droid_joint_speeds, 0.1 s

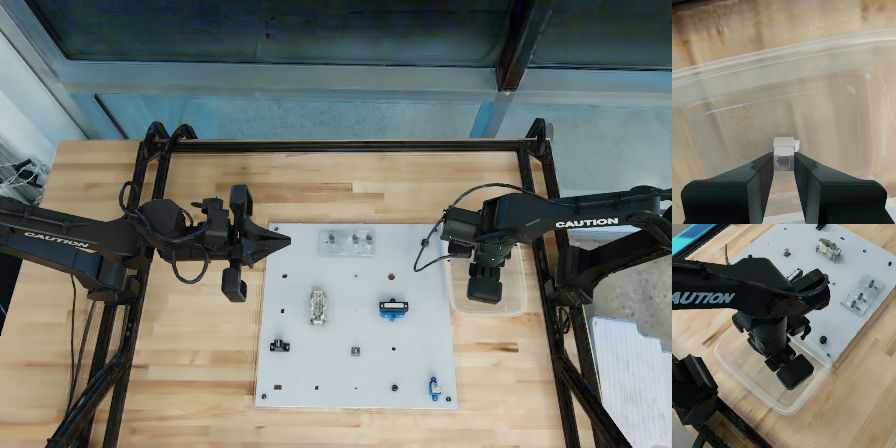R joints -15 74 35 -52 0 -4, 165 -46 39, -1 0 -100, 20 98 0, 16. Camera 442 311 1013, 2 -43 -90, -100 -1 -2

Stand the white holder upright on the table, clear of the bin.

[0.00, -0.07, 0.10, -0.16, 0.00, 0.00, 1.00]
